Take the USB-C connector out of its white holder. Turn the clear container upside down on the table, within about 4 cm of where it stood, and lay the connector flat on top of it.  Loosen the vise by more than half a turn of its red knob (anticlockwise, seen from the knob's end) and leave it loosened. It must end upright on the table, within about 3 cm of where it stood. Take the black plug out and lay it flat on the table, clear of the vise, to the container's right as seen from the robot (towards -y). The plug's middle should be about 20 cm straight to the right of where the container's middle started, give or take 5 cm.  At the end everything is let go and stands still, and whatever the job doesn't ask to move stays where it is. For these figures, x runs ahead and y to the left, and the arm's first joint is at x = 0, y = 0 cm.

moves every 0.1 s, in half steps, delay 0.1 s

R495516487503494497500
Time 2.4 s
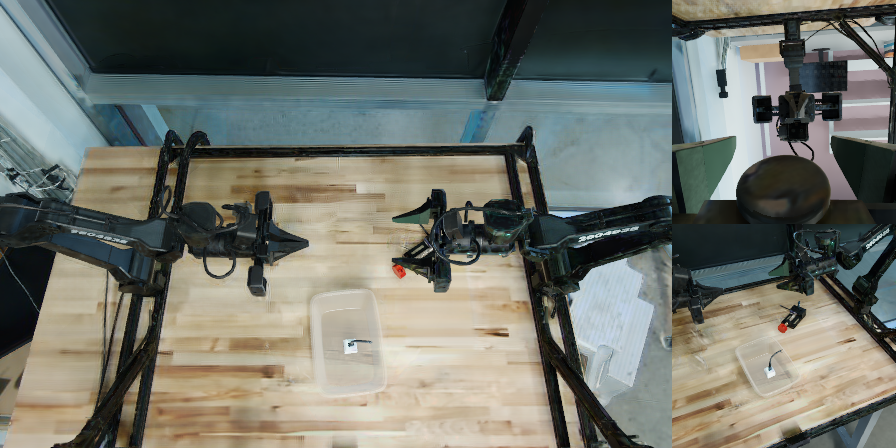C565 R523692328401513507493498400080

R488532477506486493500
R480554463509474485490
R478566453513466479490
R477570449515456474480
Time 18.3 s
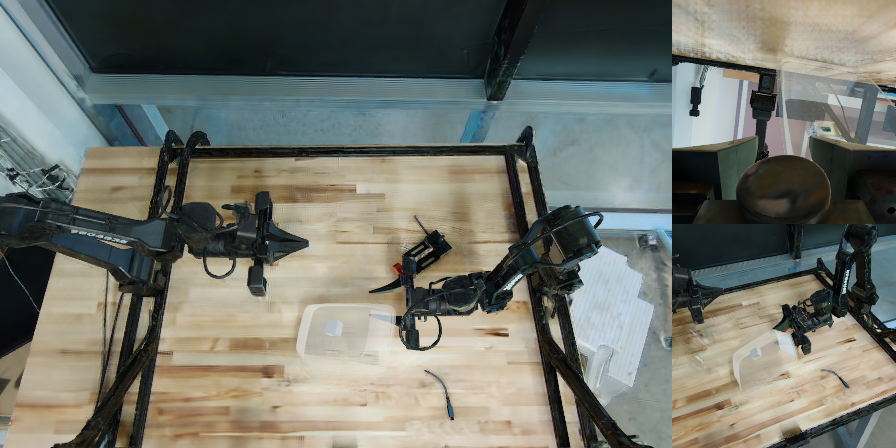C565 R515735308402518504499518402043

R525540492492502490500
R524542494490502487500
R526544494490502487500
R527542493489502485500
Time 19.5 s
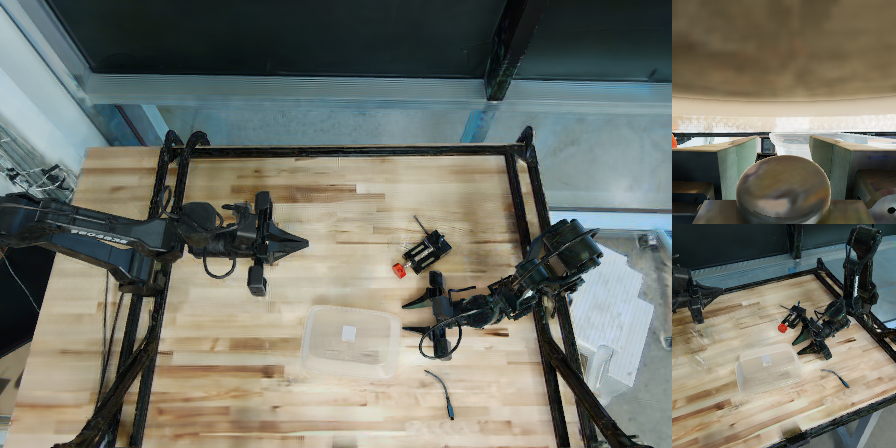C565 R535753306410544504498504400043

R539500499
R523500499
R508498499
hold
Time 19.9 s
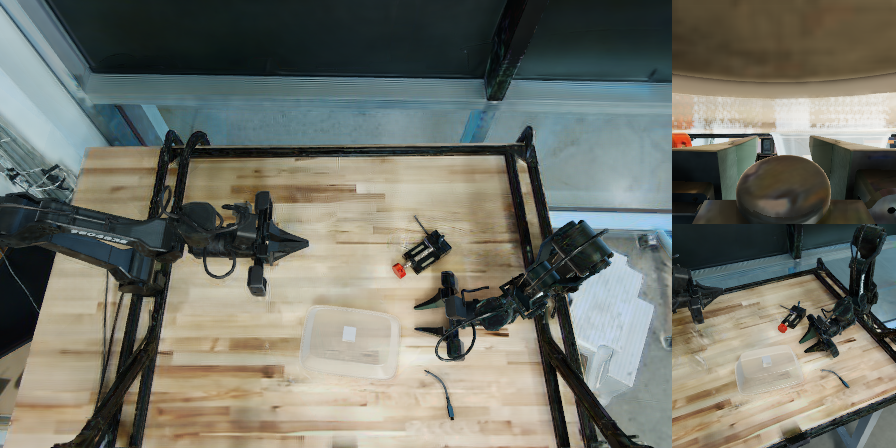C565 R540753305410544503498504400043

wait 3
R511488500504496498500
R519474499506494498500
R522476491516482487500
R521482487528470480500
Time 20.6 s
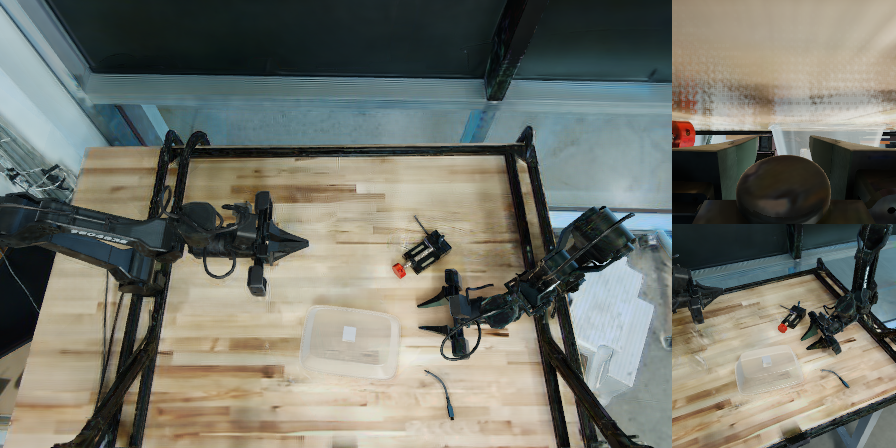C565 R543749305411545502501506400043

R519486477537456474500
R517486469540448470500
R515486459537442469496
R518492456536440468500
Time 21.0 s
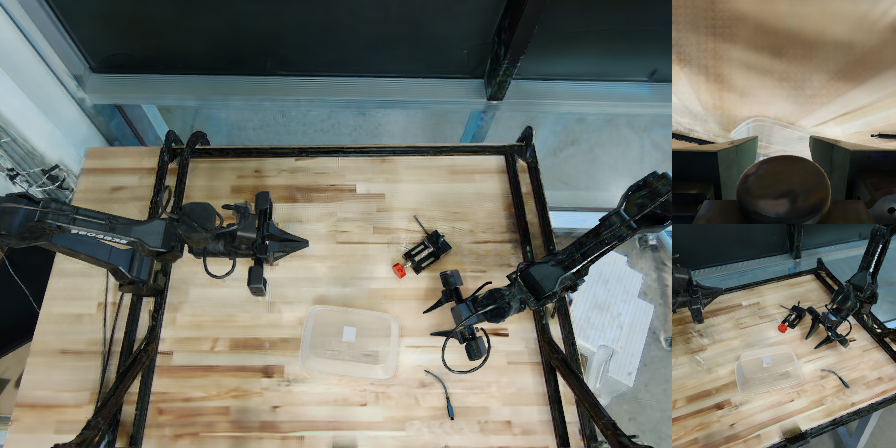C565 R547748301421560490529524407043

R516494450533438469495
R514496446531434470500
R517500441526432470495
R514498436520432470500
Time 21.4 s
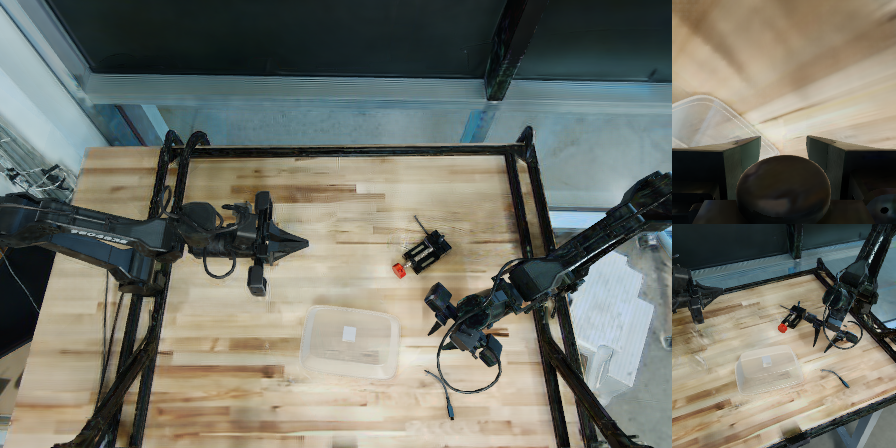C565 R553748290448581474575530442038

R515502427514430470500
R516504420509430470500
R515502416504438474500
R515502416501446476500
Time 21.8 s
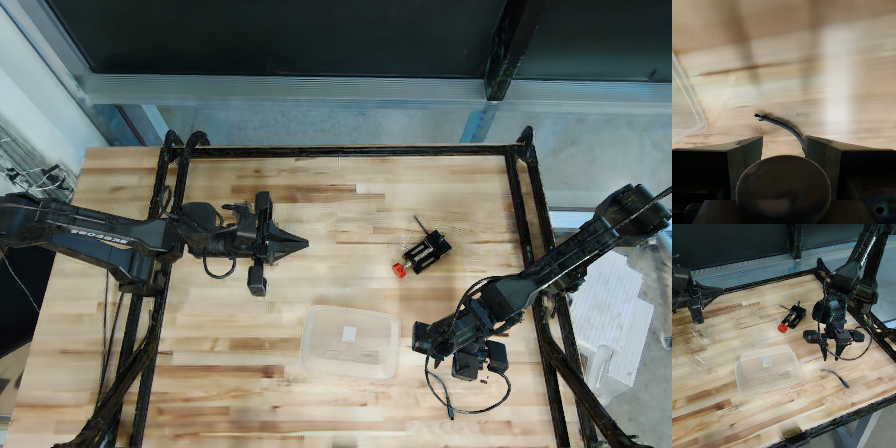C565 R558748277481591464598514486035

R513504427497460482500
R509502438495472489500
R505502465498486494500
R500500489
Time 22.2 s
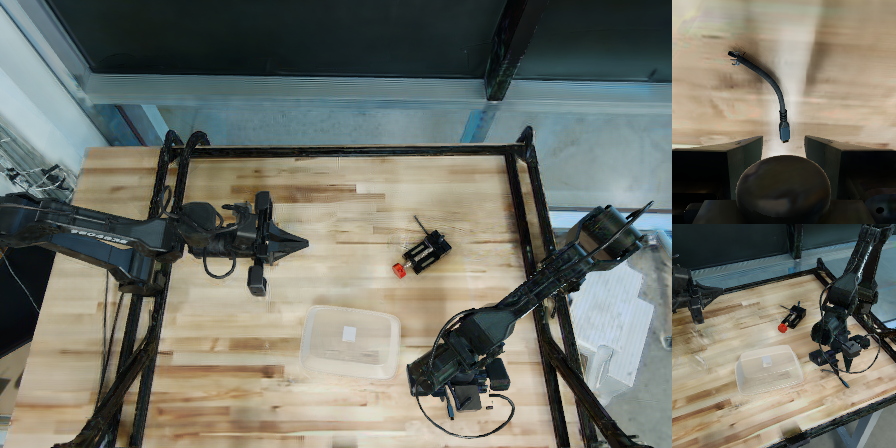C565 R560748264501592460599503511035

hold
hold
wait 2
R502512495
R502522488
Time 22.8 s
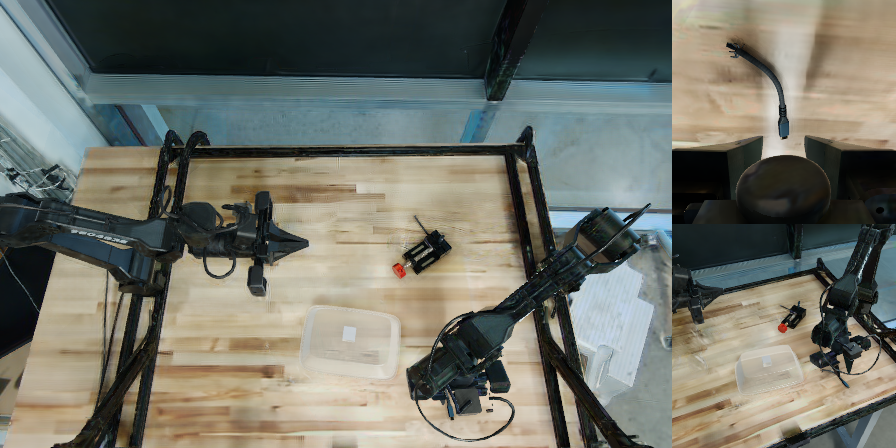C565 R560748264502592460599502512035

R501528487
R500528489
R500526489
R502528490
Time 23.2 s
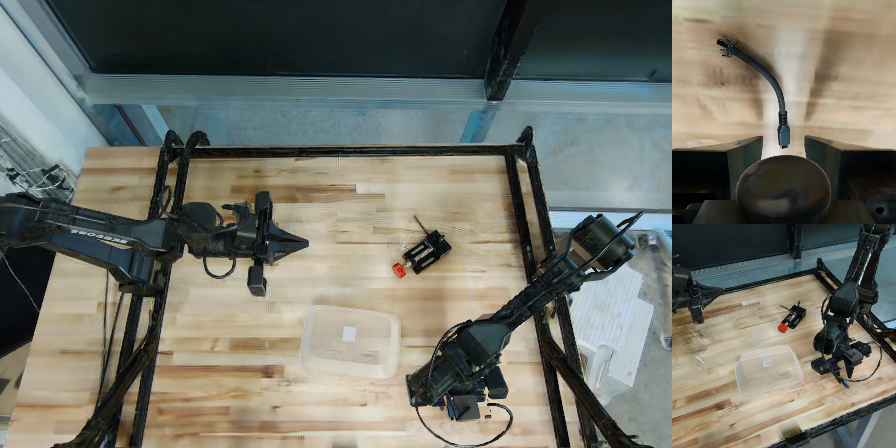C565 R561753261502592460599503512035

R501516493
R501506497
hold
hold
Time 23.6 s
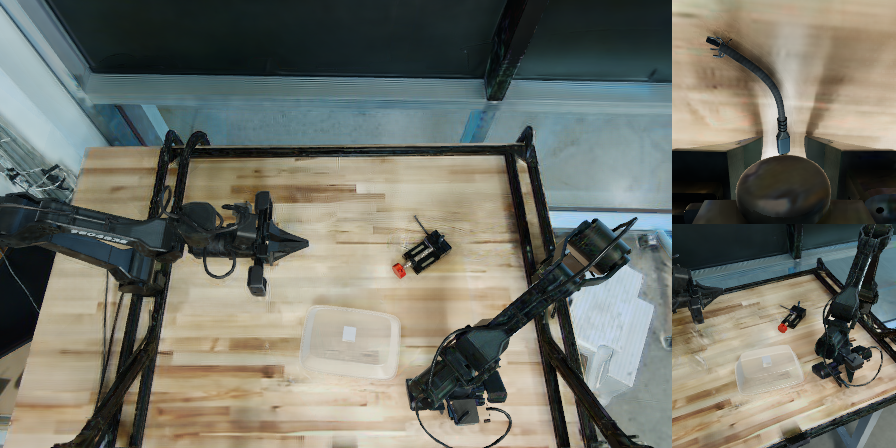C565 R561756260502592460599503512035

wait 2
R500500500500500500464
R500500500500500500464
R500500500500500500478
R500500500500500500490
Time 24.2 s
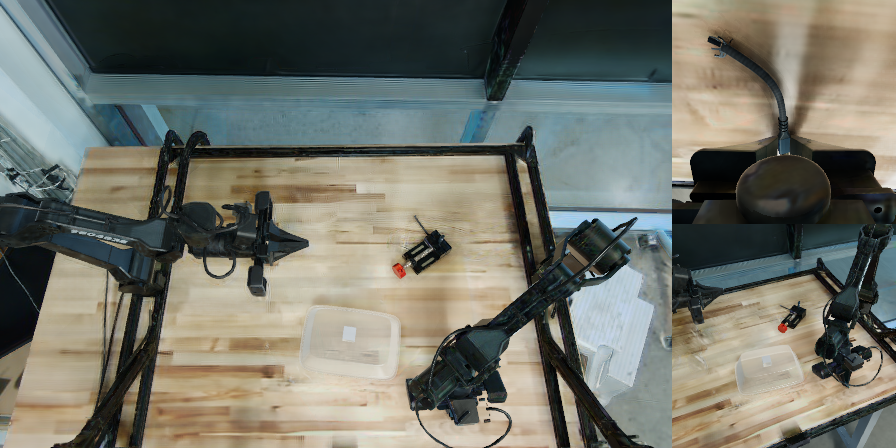C565 R561756260502592460599503512010

R500500500500500500491
R500500500500500500491
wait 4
R499476503500508500491
R498454505500516500491
R483444522498536501491
R469446539497554499491
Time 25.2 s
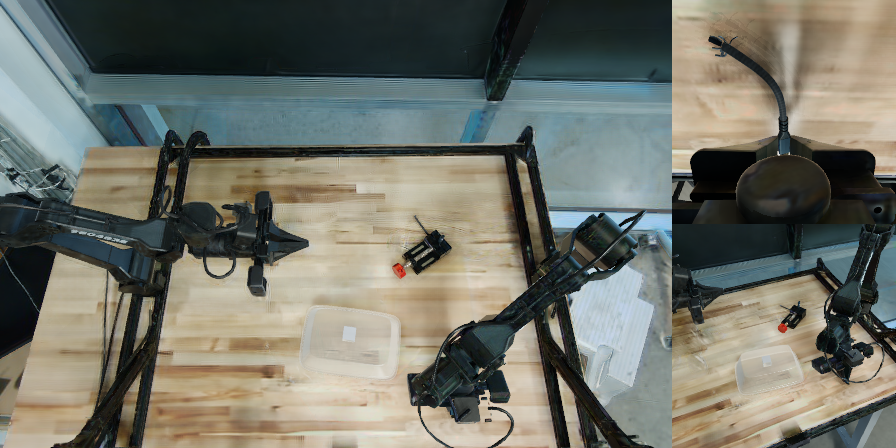C565 R560750261499592460600503504010

R445454560499572498491
R429458569499580498491
R409462573497584499491
R401462574497586499491
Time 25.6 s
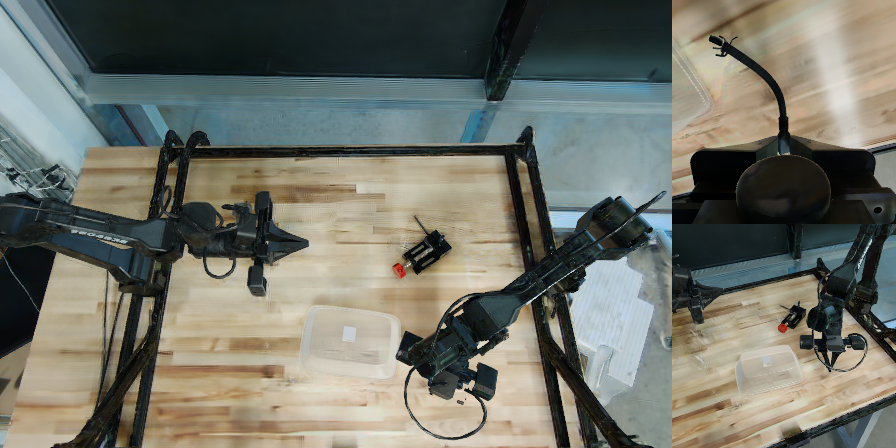C565 R547741271481592466589502455010

R391462567498584501491
R388466564498582501491
R383470557498580501491
R381470552496582500491
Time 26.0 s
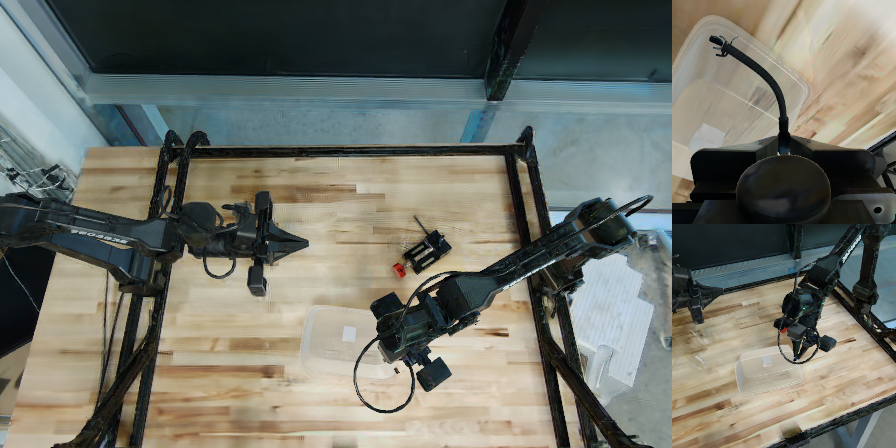C565 R523735283464592482550503413010

R393484540497574499491
R407496532498566501491
R440514516498550501491
R466530508498538501491
